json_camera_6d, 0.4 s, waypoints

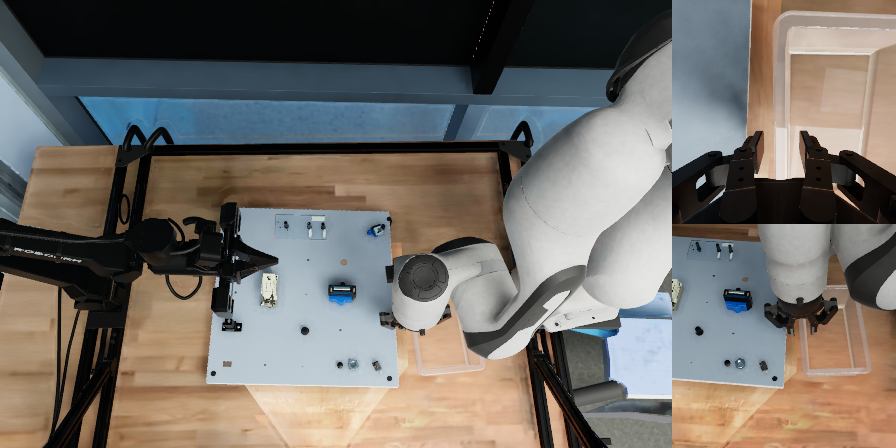R 155 199 1027, 9 38 92, 99 -13 -5, 33. Camera 1080, 1 -39 -92
{"arm": {"position": [0.155, 0.199, 1.027], "rotation": [-0.100, -0.918, 0.384, 0.991, -0.128, -0.048], "gripper": 0.033}}

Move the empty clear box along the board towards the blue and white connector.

{"arm": {"position": [0.155, 0.200, 1.029], "rotation": [-0.099, -0.917, 0.387, 0.991, -0.127, -0.047], "gripper": 0.000}}
